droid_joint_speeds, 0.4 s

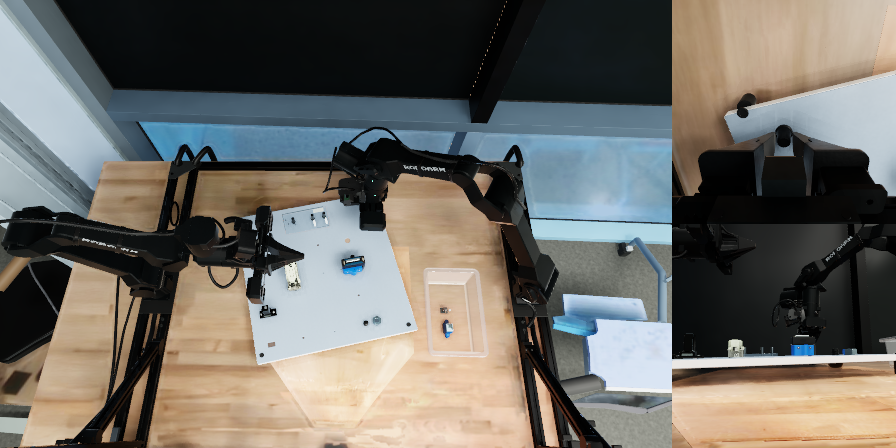R joints -30 127 101 -60 -2 -30, 385 -213 48, 7 -1 -100, 0 100 -1, 15. Camera 449 311 1053, 2 -43 -90, -100 -2 -1

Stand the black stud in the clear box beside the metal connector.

[0.00, 0.01, 0.12, -0.14, 0.01, -0.01, 1.00]
